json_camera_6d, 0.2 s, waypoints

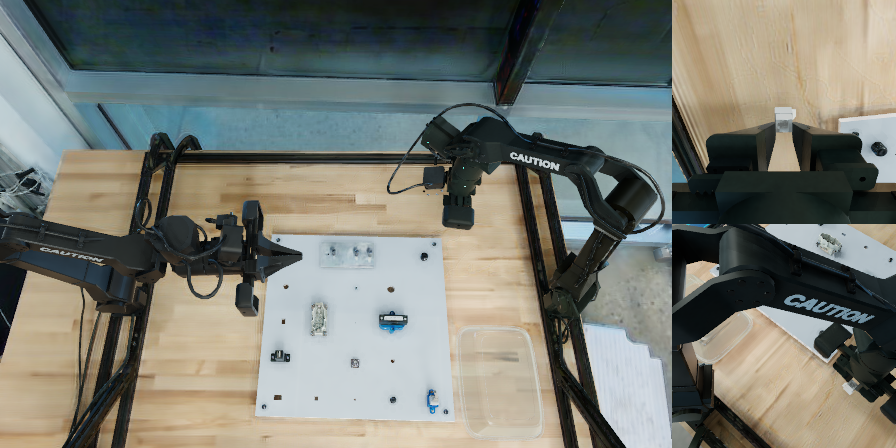R 259 -47 1075, -1 43 90, -14 89 -42, 16. Camera 1021, 0 -43 -90
{"arm": {"position": [0.259, -0.047, 1.075], "rotation": [0.989, 0.135, -0.051, -0.144, 0.894, -0.425], "gripper": 0.016}}

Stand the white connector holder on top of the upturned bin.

{"arm": {"position": [0.261, -0.054, 1.031], "rotation": [0.989, 0.141, -0.053, -0.150, 0.894, -0.422], "gripper": 0.000}}
